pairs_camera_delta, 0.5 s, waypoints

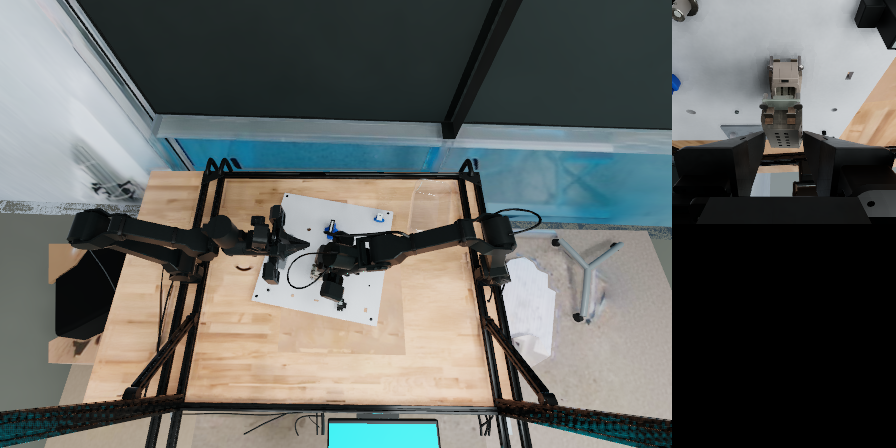R -35 128 947, -59 22 77, -21 89 -41, 33. Camera 1025, -1 -42 -91

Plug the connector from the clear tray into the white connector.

position x=-3 y=+2 z=-3 rotation rx=-0.1 ry=-0.5 rz=+0.2 grip=-33
